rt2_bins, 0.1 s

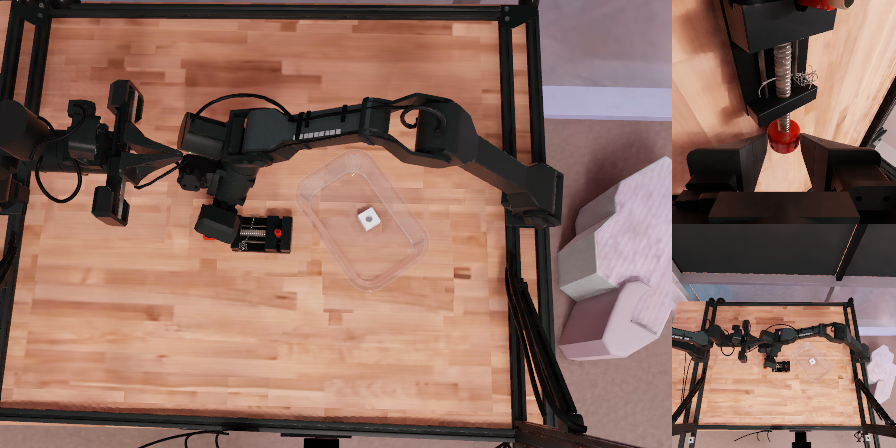R 534 45 28, 42 53 -74, 4 80 59, 32. Camera 319 288 1104, 1 -23 -97, -100 -3 0

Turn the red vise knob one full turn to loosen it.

0 128 128 128 128 128 128 181
